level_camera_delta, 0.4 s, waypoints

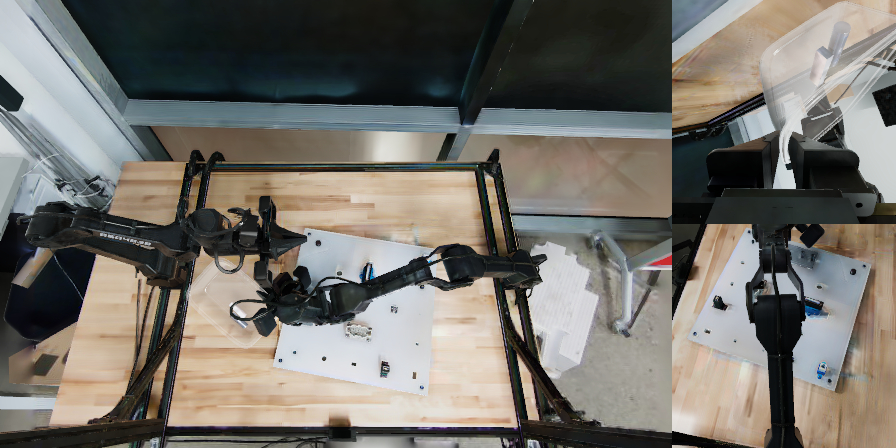R -187 924 242, -83 42 37, -52 -34 -79, 6. Camera 1031, 0 91 42, 100 0 0

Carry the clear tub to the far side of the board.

R482530513521503483494
